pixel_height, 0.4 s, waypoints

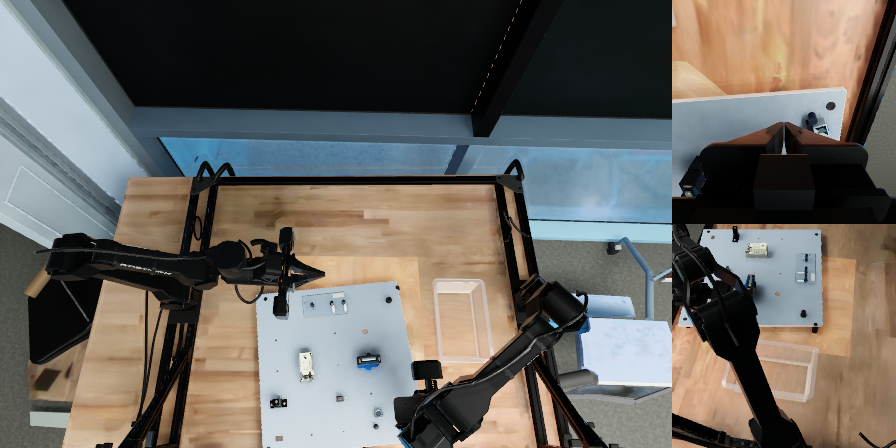R 184 1001 -4, -9 100 0, 5 0 -100, 0. Camera 1089, -1 91 41, 100 1 0

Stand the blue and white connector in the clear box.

R422409086499516499541
